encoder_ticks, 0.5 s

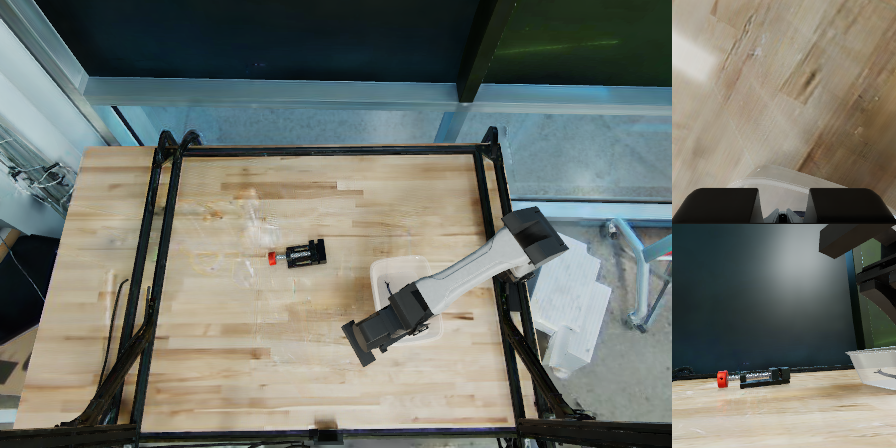R joints 26 107 77 -53 4 -4, 300 130 53, 14 -2 -99, 49 -87 9, 5. Camera 445 322 1072, -1 -40 -92, -100 1 0
2346,3269,2929,1442,2099,2007,5

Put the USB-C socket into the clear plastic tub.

2346,3270,2929,1456,2097,2008,0
